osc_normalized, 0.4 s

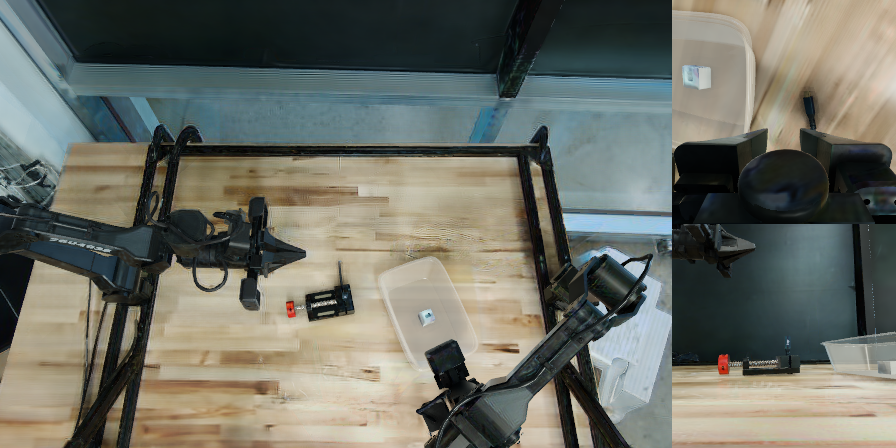R 261 194 78, 6 -31 -95, -43 85 -31, 28. Camera 467 297 1029, 1 -42 -91, -100 -2 -1

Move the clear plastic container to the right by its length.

[-0.027, -0.103, 0.030, -0.072, -0.085, -0.069, 0.15]
